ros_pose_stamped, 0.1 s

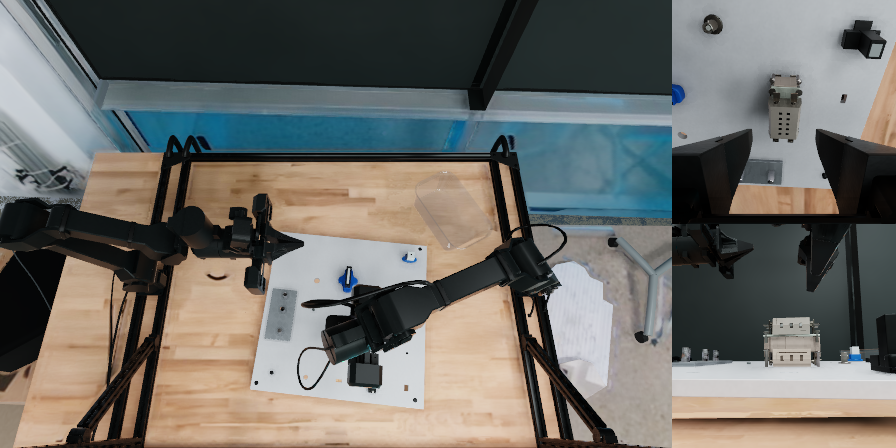R 423 160 142, 21 -4 -98, 5 100 -3, 47. Camera 465 310 1033, 1 -42 -91, -100 -1 0
pose: {position: {x: 0.4229, y: 0.1602, z: 0.1419}, orientation: {x: 0.023, y: 0.994, z: -0.015, w: 0.108}}
gripper: {position: 0.0469}

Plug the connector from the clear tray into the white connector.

pose: {position: {x: 0.4198, y: 0.1603, z: 0.1490}, orientation: {x: 0.024, y: 0.994, z: -0.014, w: 0.110}}
gripper: {position: 0.0479}
